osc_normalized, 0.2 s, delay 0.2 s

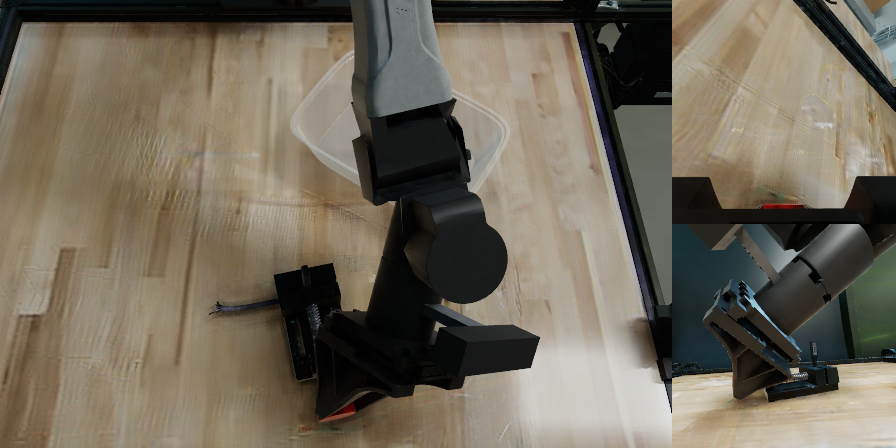R 523 49 25, 79 -24 -56, 22 -75 62, 31. Camera 628 43 584, -45 0 -89, 0 100 0

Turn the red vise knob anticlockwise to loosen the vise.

[-0.002, 0.015, -0.001, 0.192, 0.066, 0.005, 0.51]
